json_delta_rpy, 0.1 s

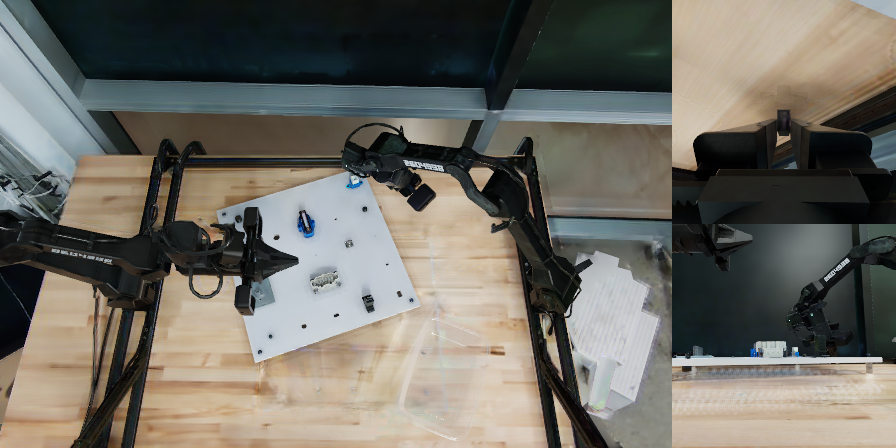R 288 -305 27, -43 -36 -83, 64 -77 1, 10. Camera 451 293 1053, 2 -42 -91, -100 -1 -1

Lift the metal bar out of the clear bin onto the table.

{"arm": {"position": {"x": 0.9, "y": 0.2, "z": -2.8}, "grip": 0.08}}
